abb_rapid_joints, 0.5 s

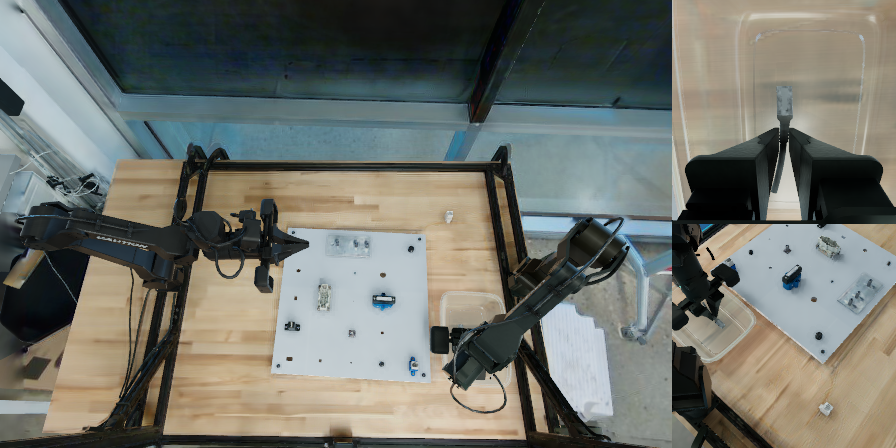R joints 46 94 45 -48 6 -42, 163 140 21, -1 -17 -99, -100 3 1, 8. Camera 467 290 1047, 1 -41 -91, -100 -2 -1
MoveAbsJ [46.0,94.4,45.3,-48.3,6.4,-41.6], vmax, fine, tool0;
g_MoveTo 7.6;

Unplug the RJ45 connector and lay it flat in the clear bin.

MoveAbsJ [46.0,95.2,45.0,-47.3,6.6,-41.6], vmax, fine, tool0;
g_MoveTo 24.1;
